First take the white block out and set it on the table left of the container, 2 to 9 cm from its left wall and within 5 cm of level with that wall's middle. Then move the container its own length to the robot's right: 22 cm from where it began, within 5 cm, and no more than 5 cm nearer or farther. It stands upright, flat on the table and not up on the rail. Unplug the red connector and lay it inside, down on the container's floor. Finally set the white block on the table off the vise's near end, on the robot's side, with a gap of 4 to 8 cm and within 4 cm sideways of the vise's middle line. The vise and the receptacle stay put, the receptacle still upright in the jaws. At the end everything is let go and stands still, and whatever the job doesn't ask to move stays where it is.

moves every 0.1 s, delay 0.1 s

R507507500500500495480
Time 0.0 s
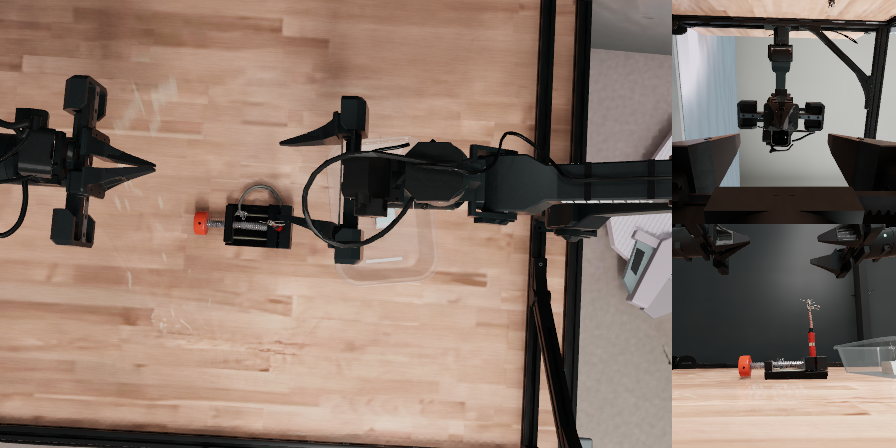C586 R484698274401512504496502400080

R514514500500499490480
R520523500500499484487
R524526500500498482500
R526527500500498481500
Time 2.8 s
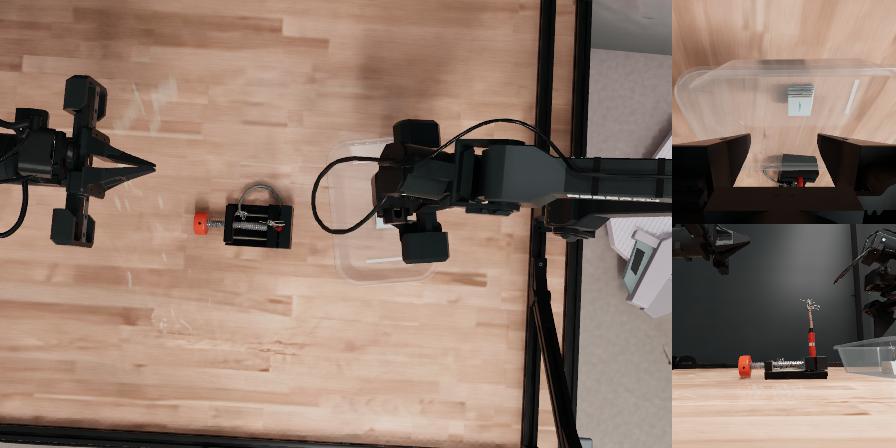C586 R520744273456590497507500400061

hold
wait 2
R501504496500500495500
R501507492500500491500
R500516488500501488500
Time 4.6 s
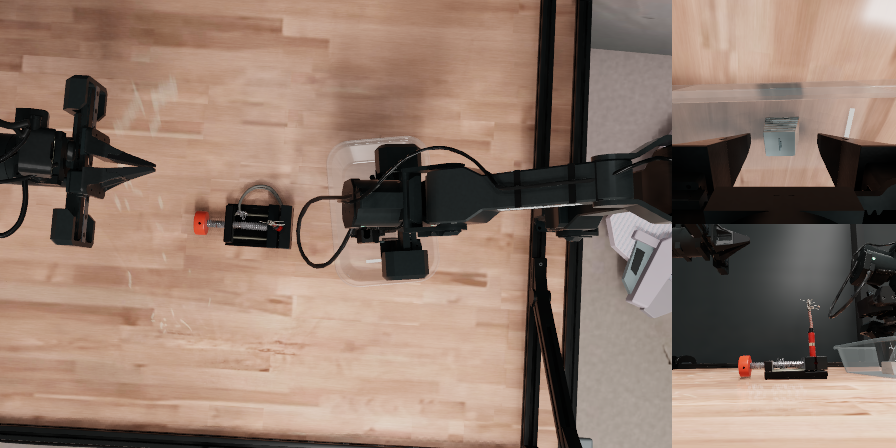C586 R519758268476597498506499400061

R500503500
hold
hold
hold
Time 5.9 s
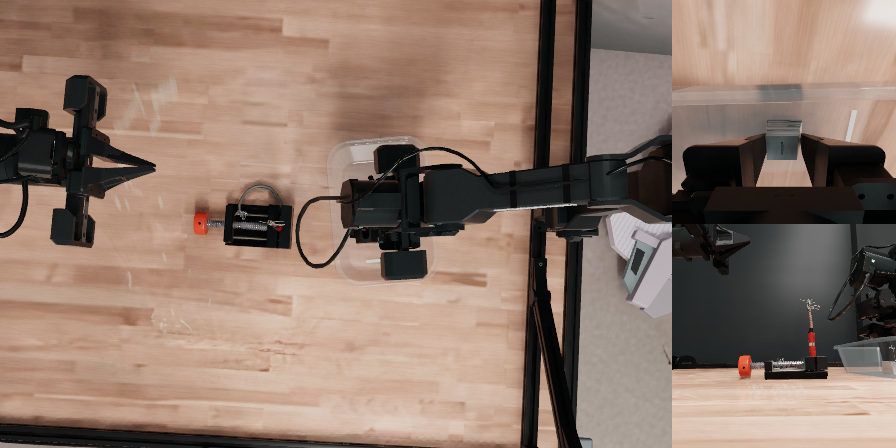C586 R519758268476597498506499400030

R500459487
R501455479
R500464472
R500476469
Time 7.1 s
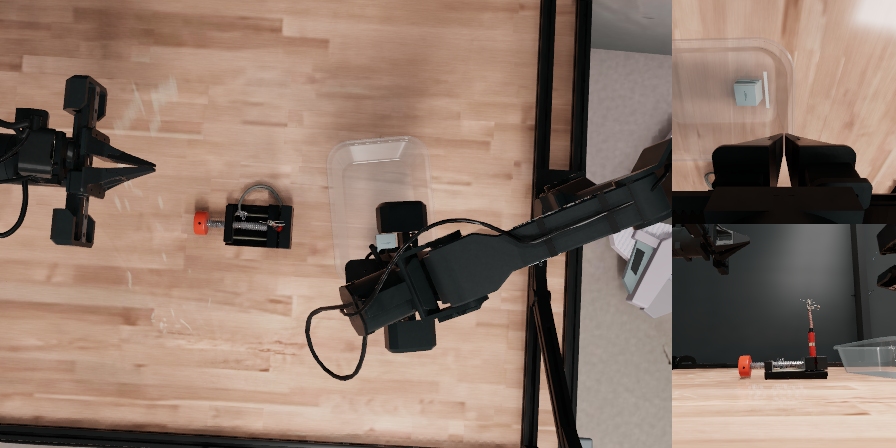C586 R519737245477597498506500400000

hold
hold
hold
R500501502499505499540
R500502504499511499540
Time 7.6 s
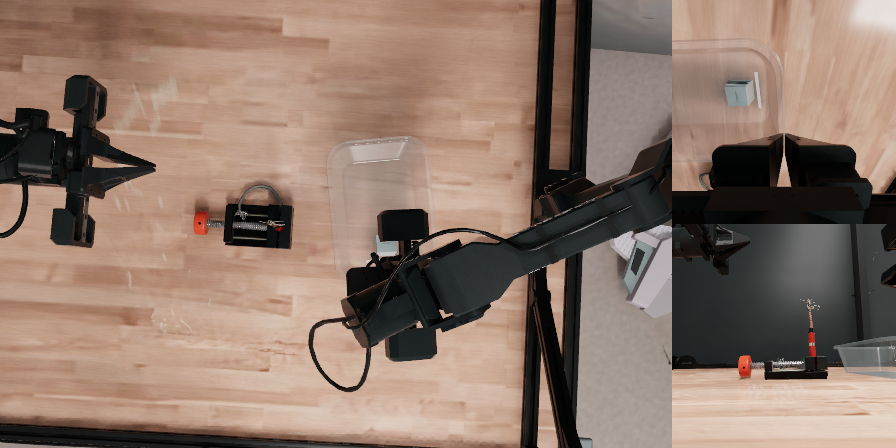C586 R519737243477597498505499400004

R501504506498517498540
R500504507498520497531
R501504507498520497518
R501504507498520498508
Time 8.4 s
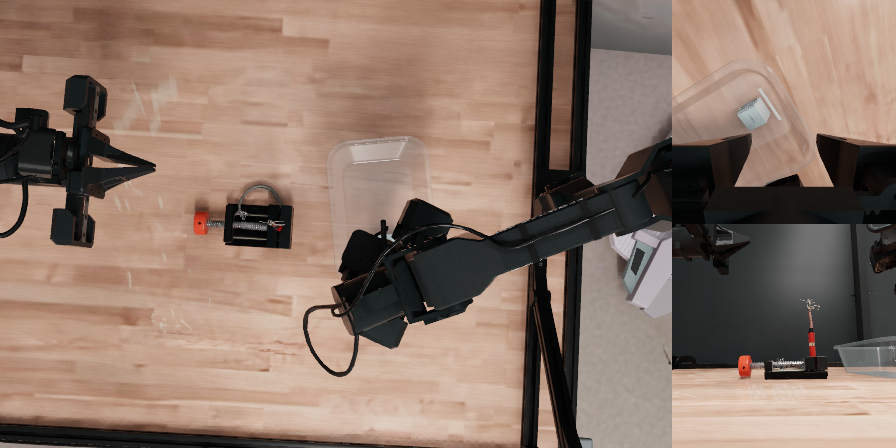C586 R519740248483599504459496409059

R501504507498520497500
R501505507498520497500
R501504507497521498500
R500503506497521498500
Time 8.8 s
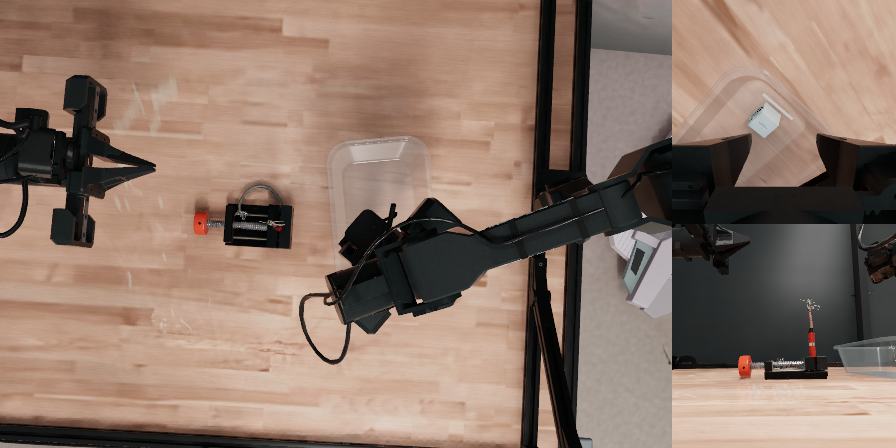C586 R519741251488599505432495427059

R501504507498521497500
R501504507498520497500
R501505506498520498500
R500506506497520498500
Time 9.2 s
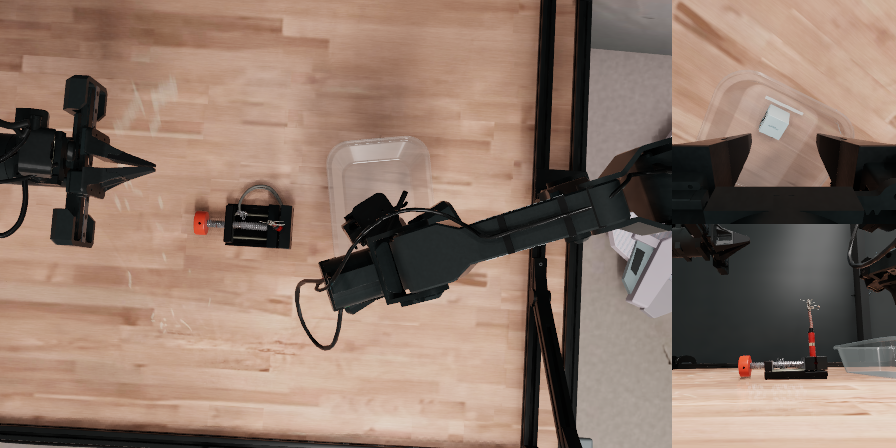C586 R519743253493600505414497450059

R501508506497521497500
R501508507497521497500
R501512507498520497500
R500515507498520498500
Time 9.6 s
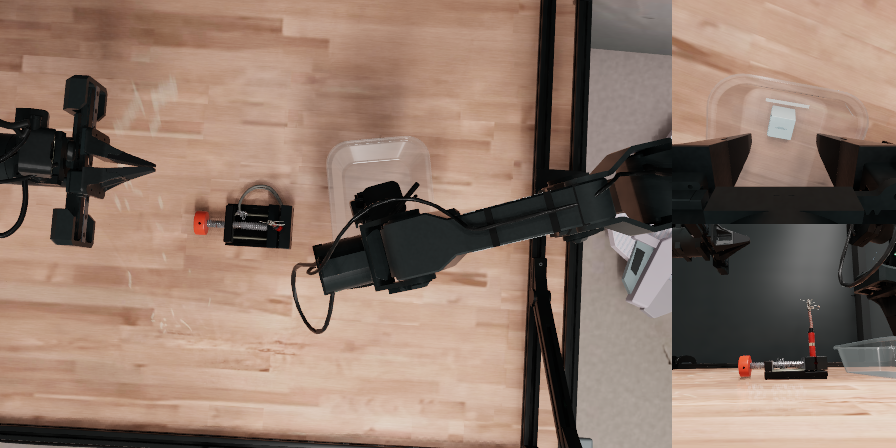C586 R520746256498600504403499476059

R500519505499513498500
R500518501499506499500
R500516500
R500513500
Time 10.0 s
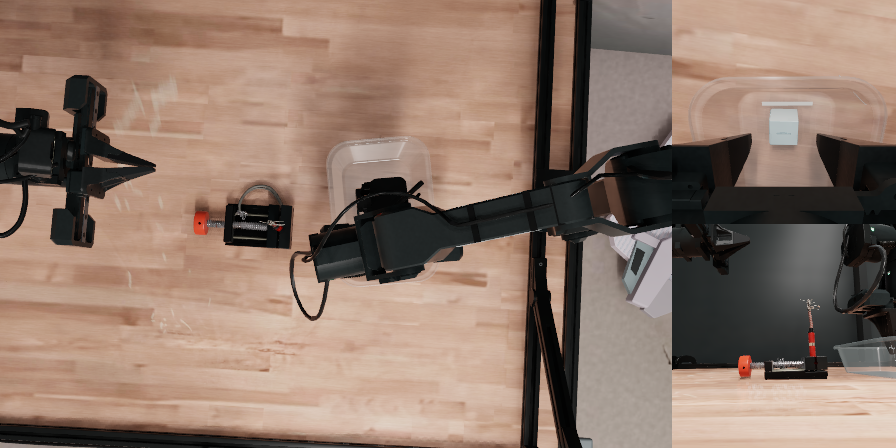C586 R519753257500600503400500492059

R500510501
R500508500
R500507500
R500506500
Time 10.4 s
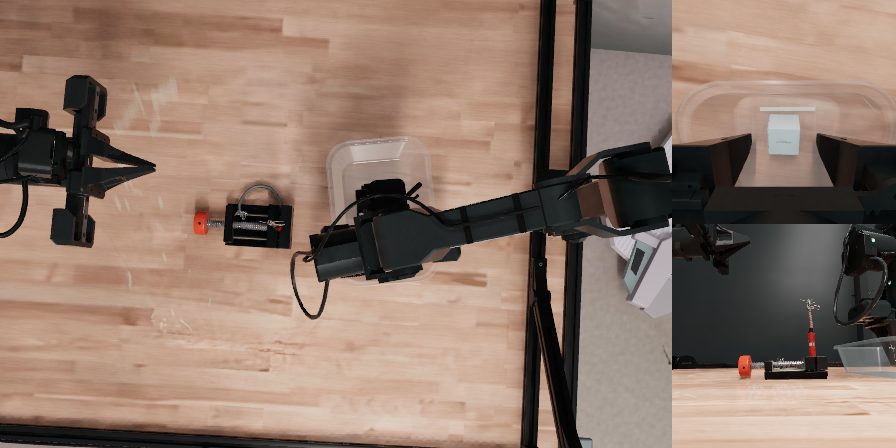C586 R519756257500600503400500492059

R501506501500501500500
R501507500
R501505500
R500503500
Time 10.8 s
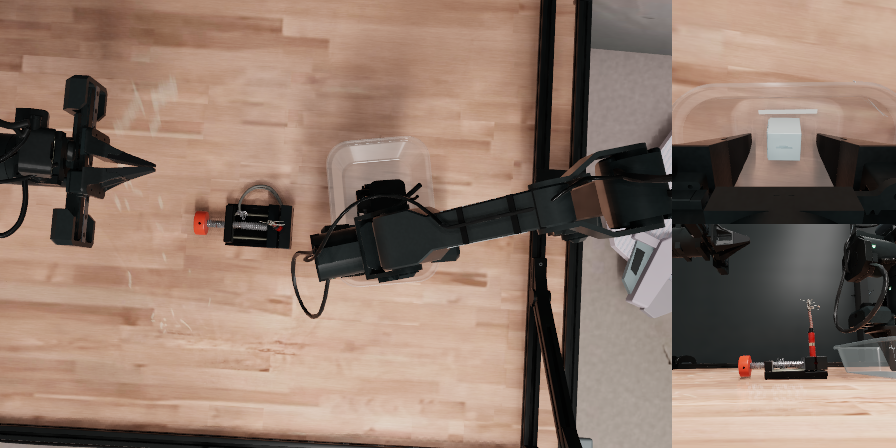C586 R519758257500600502400500492059

hold
hold
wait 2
R500499500500500500460
R500500500500500500460
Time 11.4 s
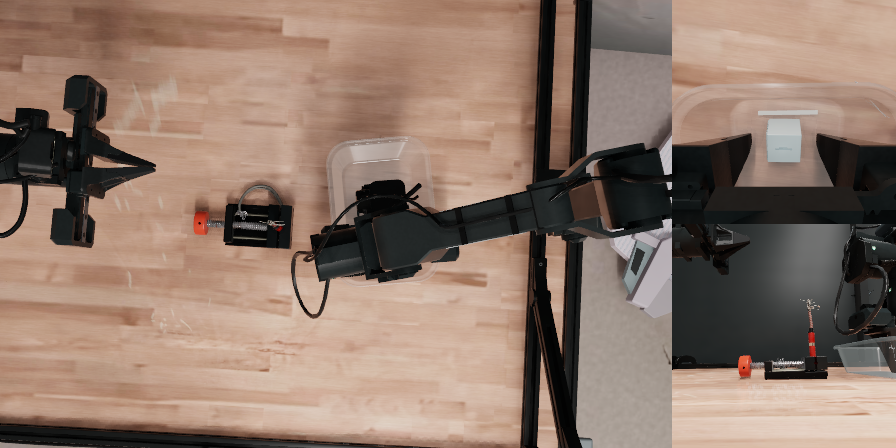C586 R519759257500600502400500493053

R501500500500500500460
R500500500500500500472
R500500500500500500472
R499499500500500500472
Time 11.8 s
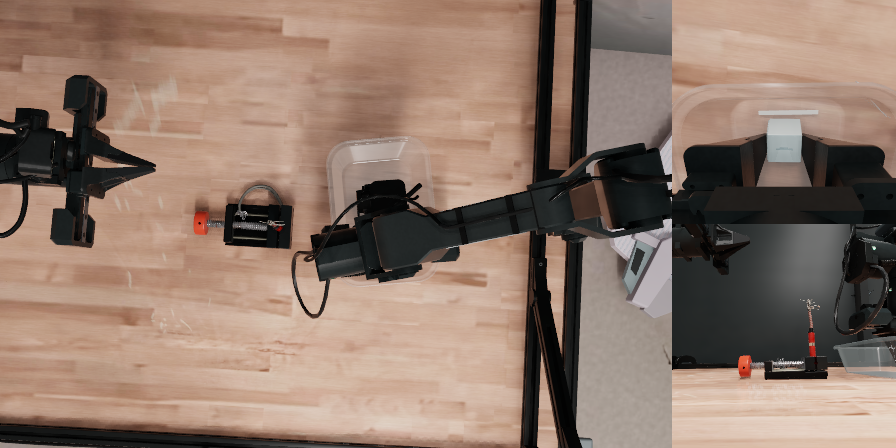C586 R520759257500600502400500493029

R500484498
R500468495
R500459490500492501490
R500460486500484500490
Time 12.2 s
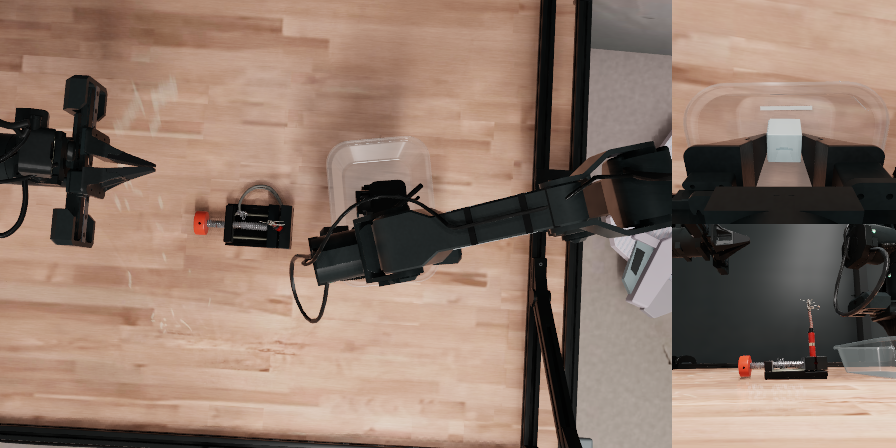C586 R519751256500600503400500491029

R499470484500480501490
R500480485500479500490
R500488487500480500490
R499490487500480500490
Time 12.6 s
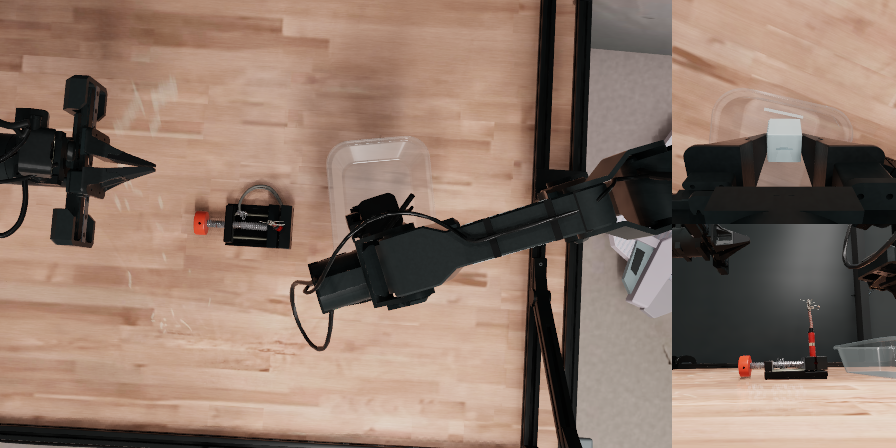C586 R519740250499600502406500465029

R500494487501480500490
R500494487501479501490
R500496487500479500490
R499497489500479500490
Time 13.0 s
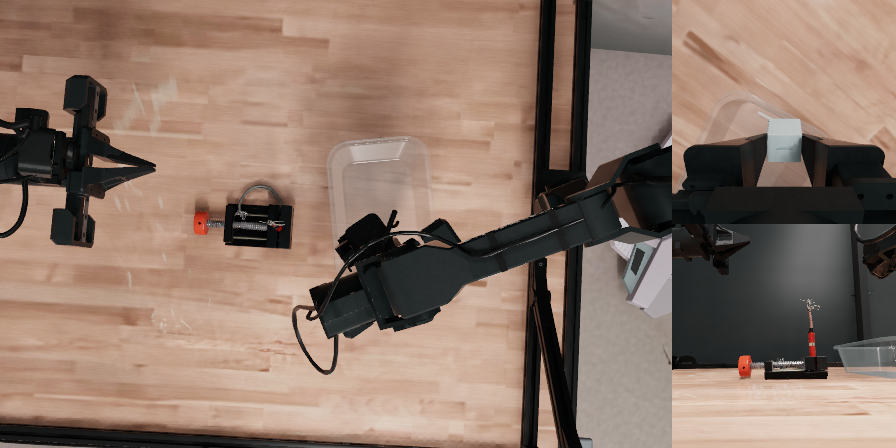C586 R520738245498600502418500443029

R499498488500480500490
R499498488500480501490
R500500488501479500490
R500500488500480500490
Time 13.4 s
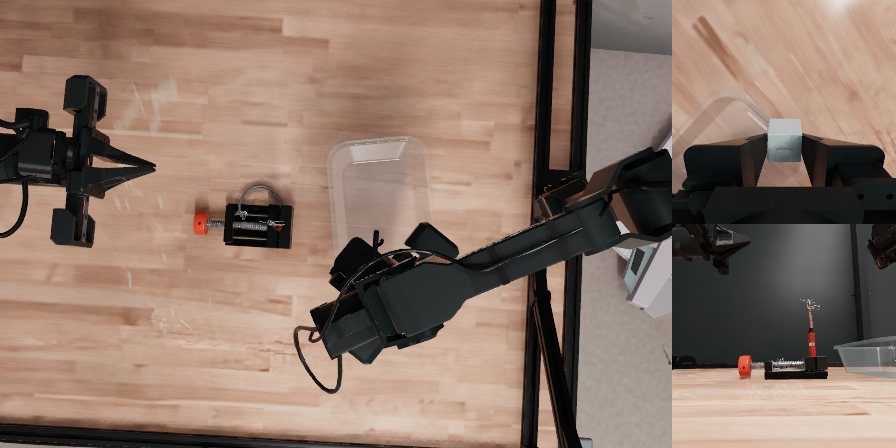C586 R520737240498600501440499420029

R499501488500480500490
R499502488500480500490
R499504487501479501490
R500505487501479501490
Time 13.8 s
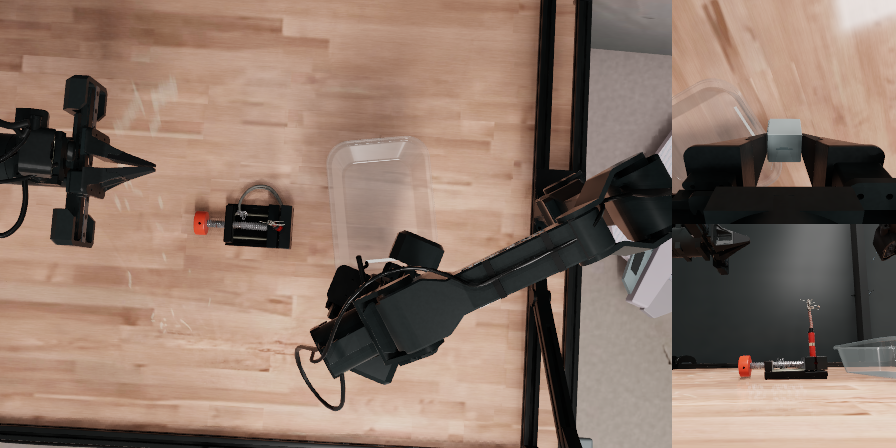C586 R519738236498600500465499406029

R500508487500479500490
R499511488500480500490
R499522488500481500490
R499528489501484500490
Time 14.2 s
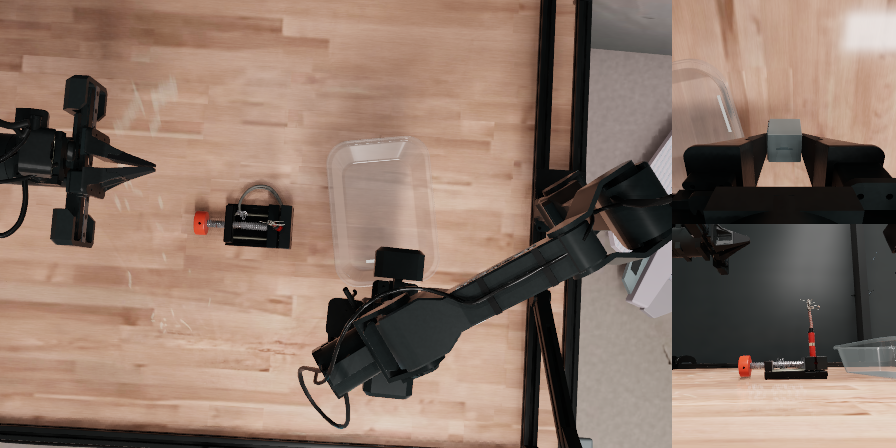C586 R519742231497600500493499400029

R501525492501488500490
R500520496500495500490
R500518498
R500516499
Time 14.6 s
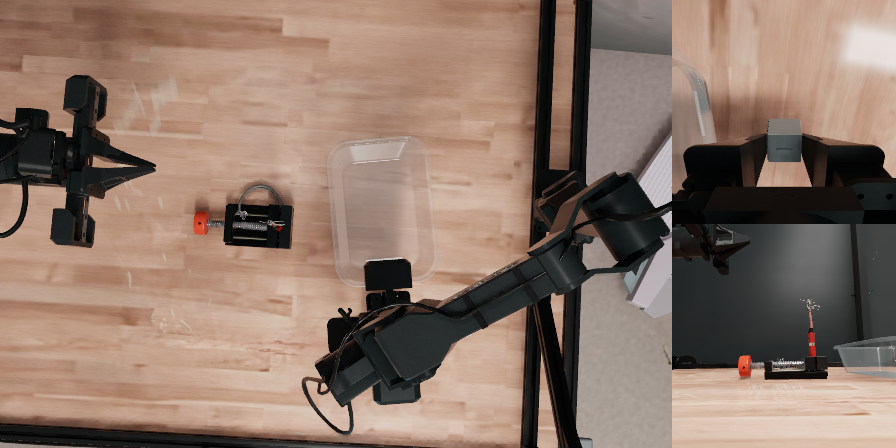C586 R519750228497600499507499400029

R499512499
R500510500
R500508499
R500507499
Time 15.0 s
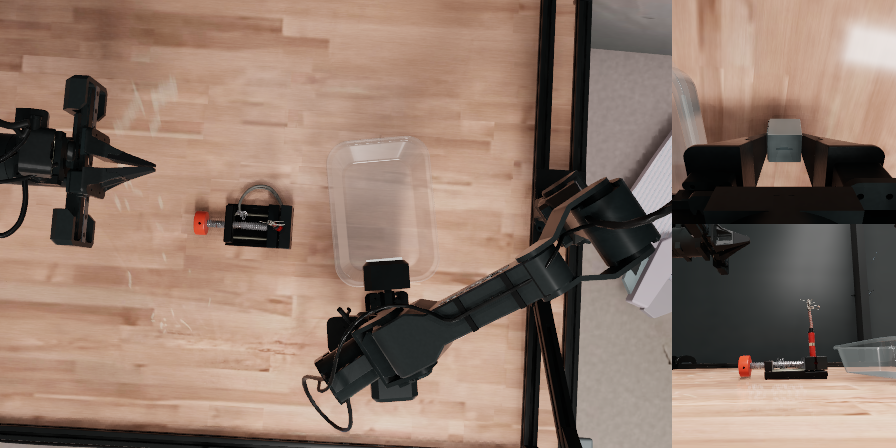C586 R519756228497600499507499400029

R500507500
R500507500
R500506500
R500505500
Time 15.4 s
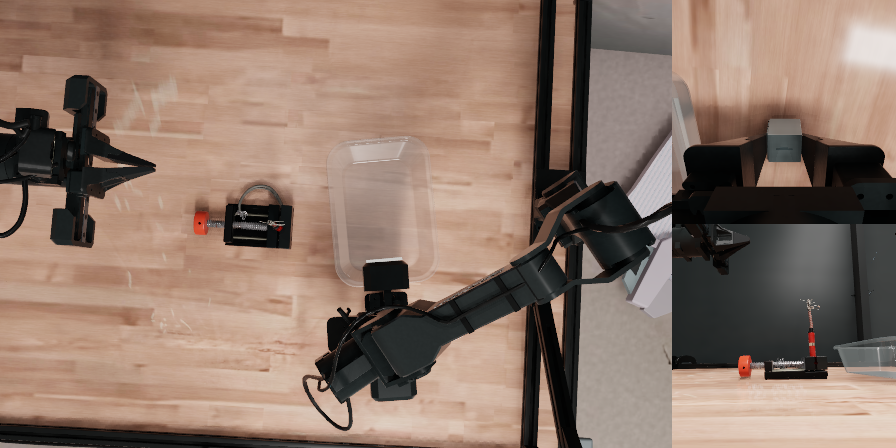C586 R519759228497600499507499400029

R500502499
hold
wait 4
R500500500500500500523
R500500500500500500523
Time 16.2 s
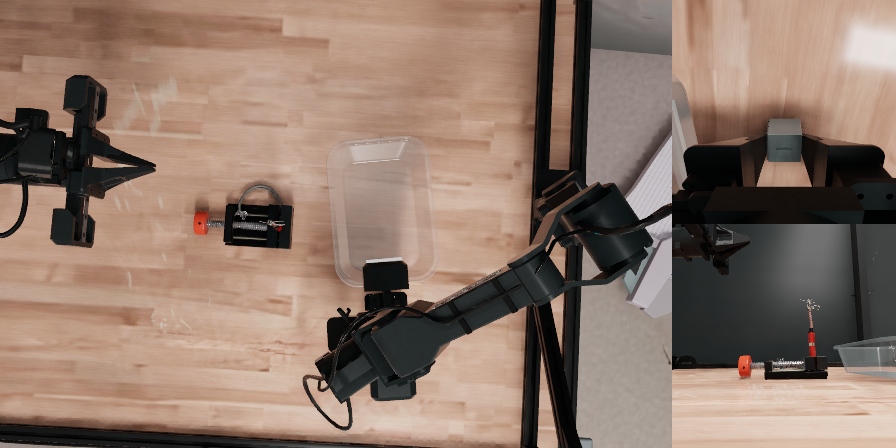C586 R519759228497600499506499400029

R500500500500500500520
R500500500500500500505
hold
hold
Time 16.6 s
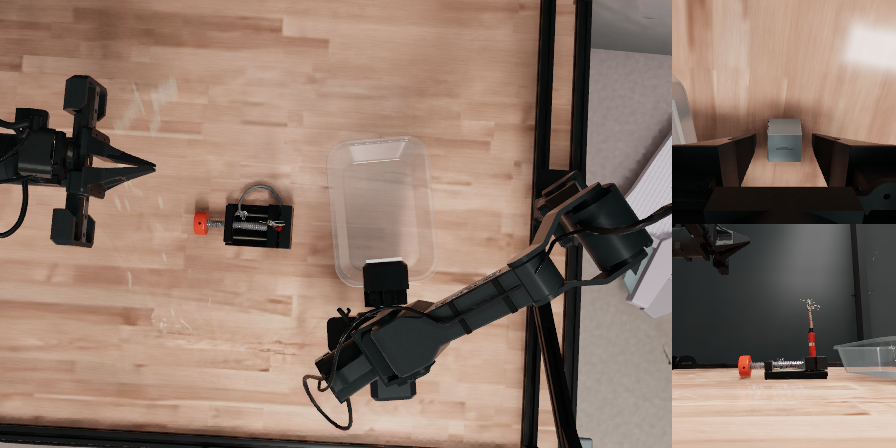C586 R519759228497600499506499400050

hold
R500489501500500504500
R500477501499500507500
R500467505499500512500
R499462510499500515500
R500466514500501515500
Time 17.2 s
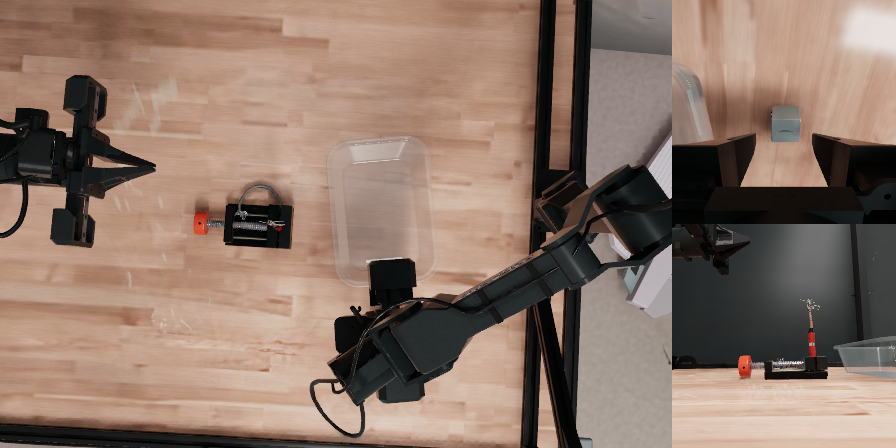C586 R519750229485599498507499400051

R500471515500501513500
R501484509500500507500
R501496504
hold
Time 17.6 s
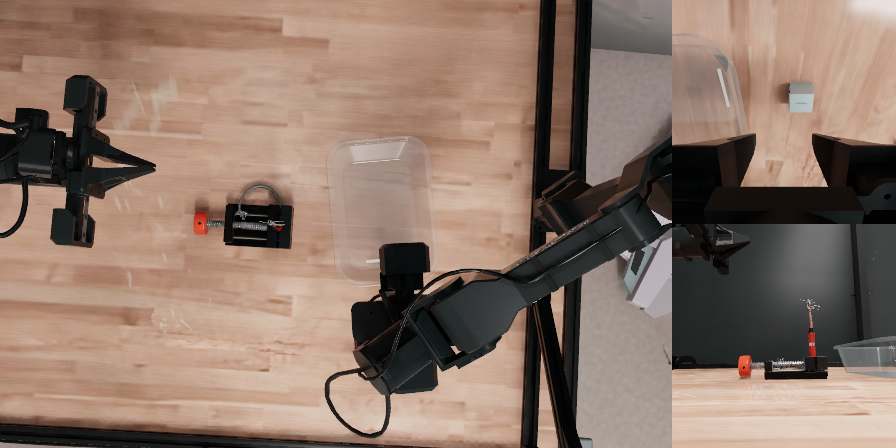C586 R519740233471596497506499400051

hold
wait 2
R501500509500500503500
R501500518499500505500
R501506524500500506500
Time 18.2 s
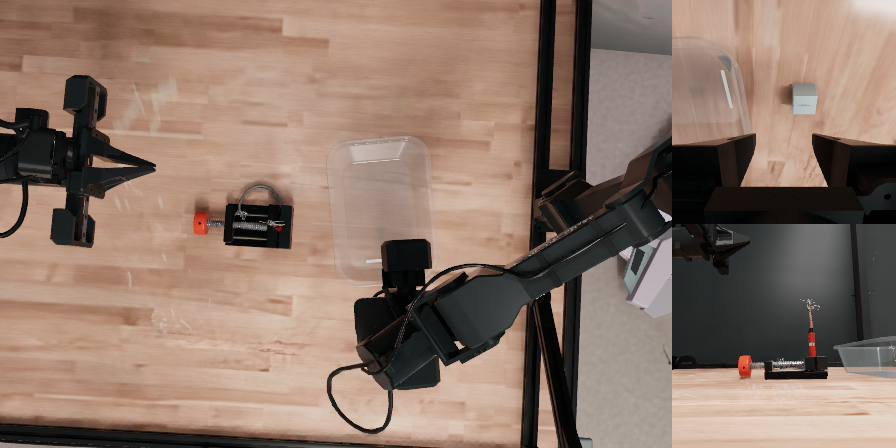C586 R519741234470595497506499400051

R501509523500499506500
R501510519500499505500
R501506513500500504500
R500507506
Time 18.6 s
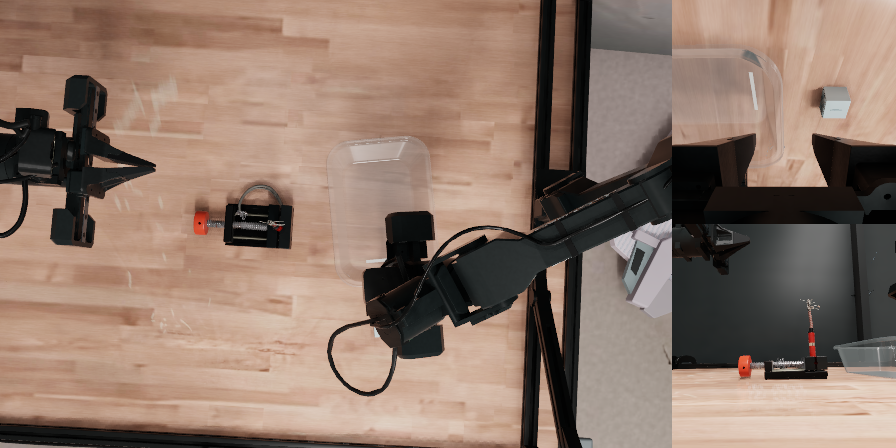C586 R519744244462592496508499400051

R500509502
R500510502
R500509501
R500507501
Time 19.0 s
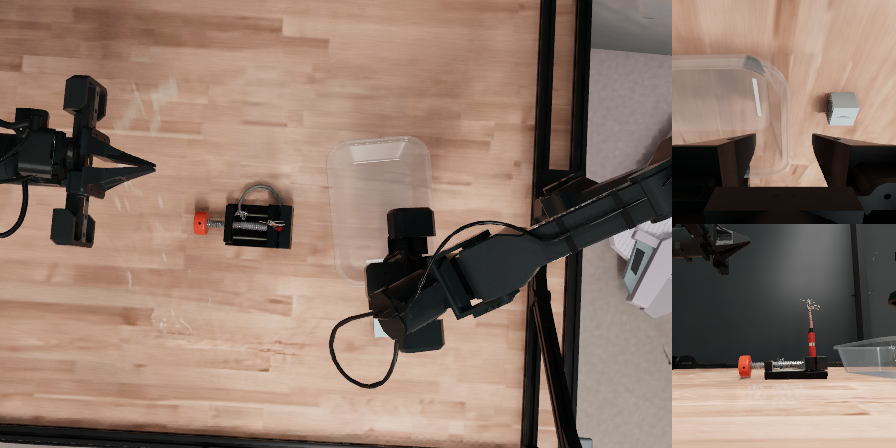C586 R520747245461592496507499400051

R500506500
R500506500
R500507501
R500505500
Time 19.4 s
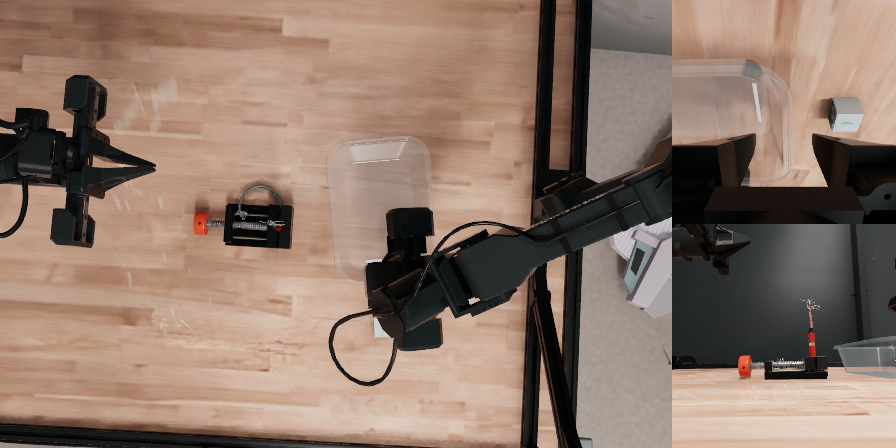C586 R520749245461592496507499400051

R500502500
hold
hold
hold
R500500500500500501460
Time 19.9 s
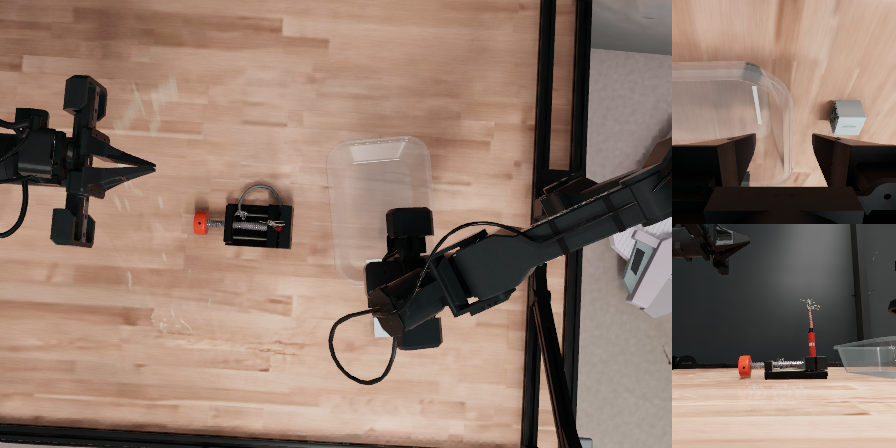C586 R520750245461592496507499400051

R500500500500500501460
R500500500500500500461
R500500500500500500480
R500500500500500500489
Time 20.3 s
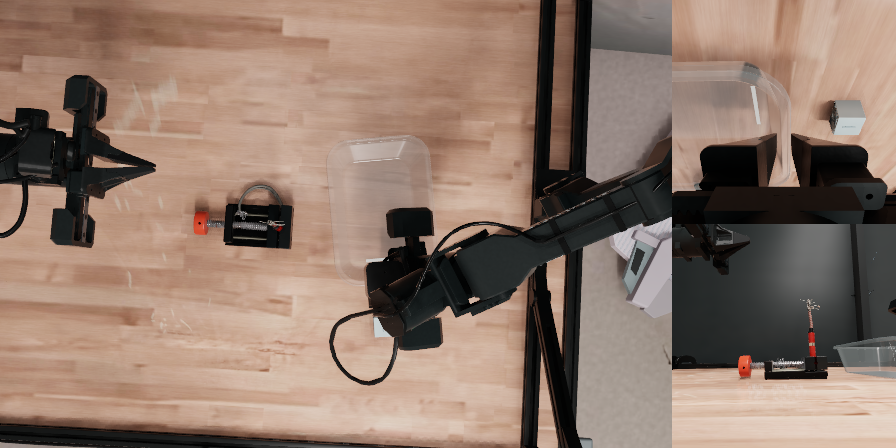C586 R520750245460592496507499400012

R500500500500500500489
R500500501500500500489
R501500513
R502500525
R503502534
R503502537501500499490
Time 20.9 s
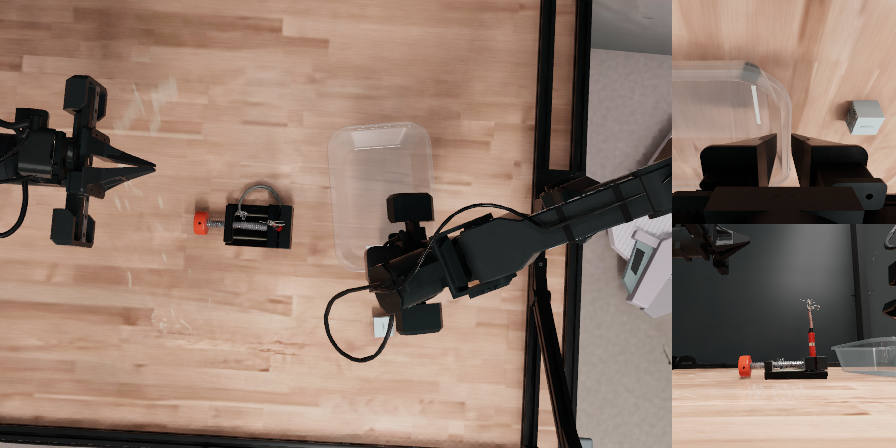C586 R520750250460592496507499400012

R503501534
R503501533
R503500535
R503501533501501500490
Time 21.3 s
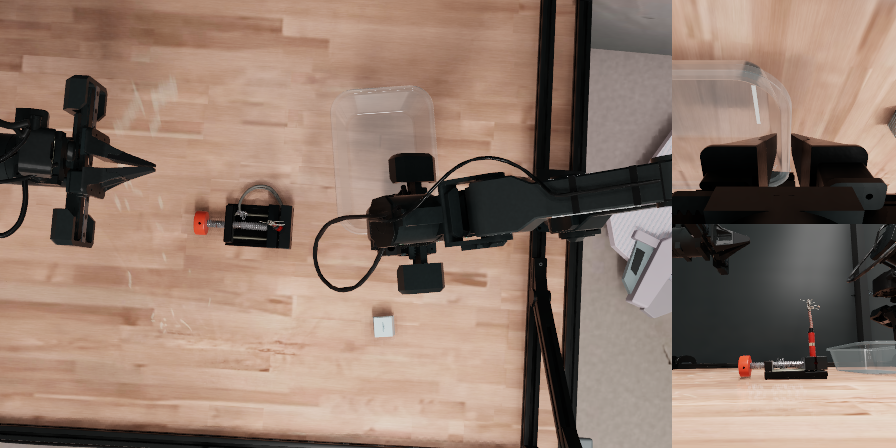C586 R520750263460592496507499400012

R504501532
R503501535
R503500534500500499490
R503500533
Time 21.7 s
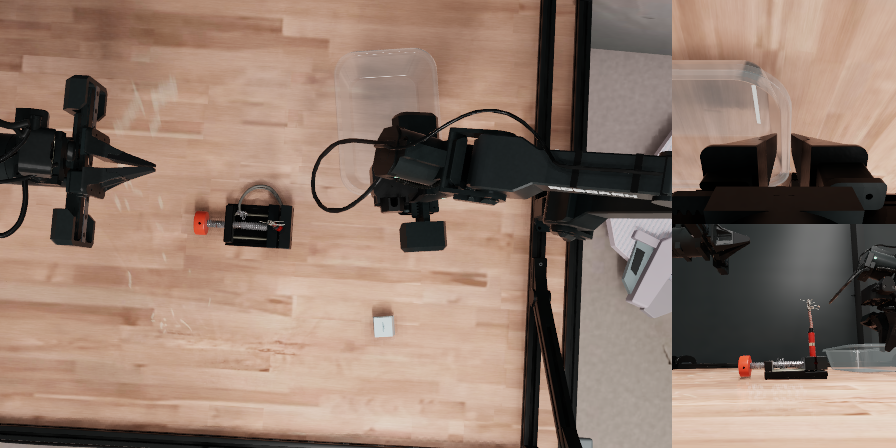C586 R521750279460592497507500400012

R503500531
R502501529501500500490
R501500519
R501501515
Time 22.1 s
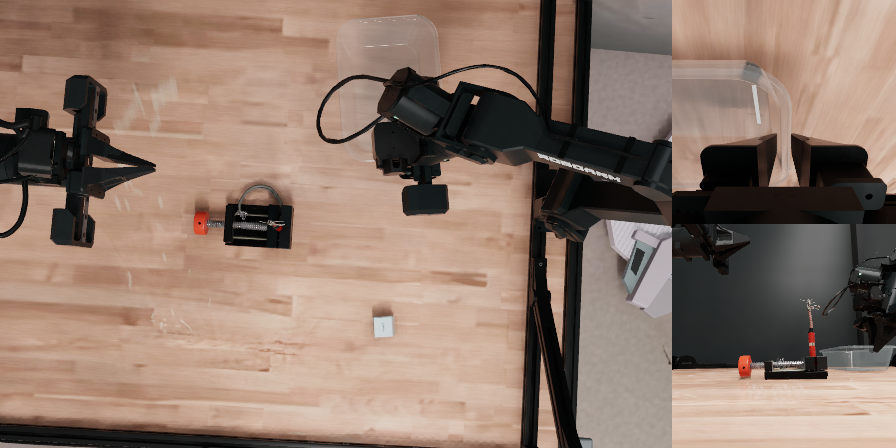C586 R522750290460592497507500400012

R501501514
R502500514
R501500511
R500500508
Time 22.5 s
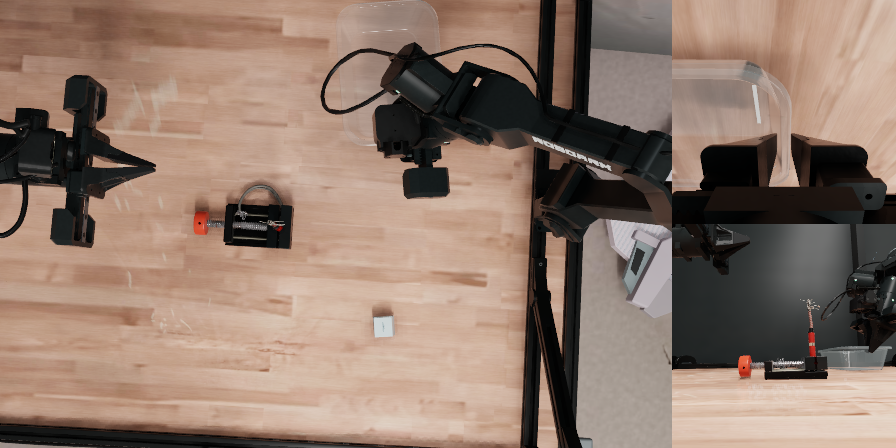C586 R522750296460592497507500400012

R501501506
R501501506
R500501506
R501501505
